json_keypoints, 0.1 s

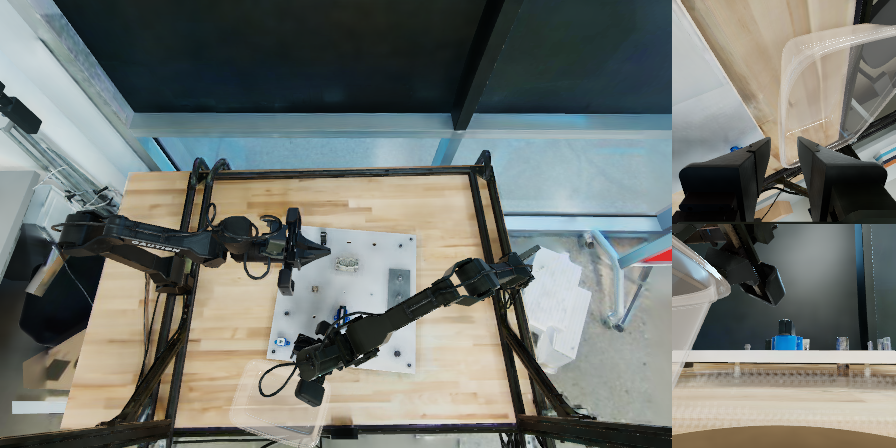R 555 236 78, 58 17 -79, 25 89 38, 25. Camera 462 299 1022, 1 -43 -90, -100 1 -2
{"arm": {"points": [484.4, 216.0, 173.5, 548.8, 216.4, 69.7, 560.2, 256.4, 86.7]}}

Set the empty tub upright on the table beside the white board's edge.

{"arm": {"points": [482.0, 209.6, 202.5, 546.4, 209.8, 98.8, 557.9, 250.1, 115.8]}}
